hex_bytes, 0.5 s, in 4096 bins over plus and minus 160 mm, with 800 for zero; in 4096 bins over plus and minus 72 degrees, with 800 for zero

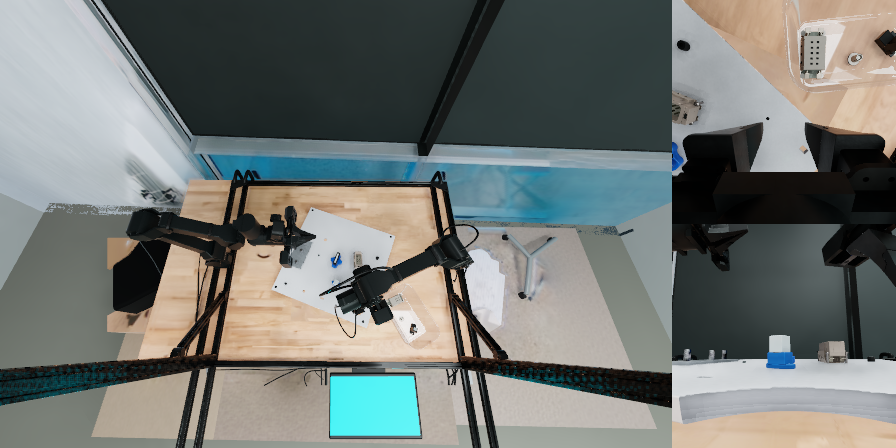R 133 925 156, 16 99 7, 38 0 -92, 43. Camera 1029, 0 91 42, 100 0 0

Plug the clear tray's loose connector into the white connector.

BC29AC8D28008027F7726
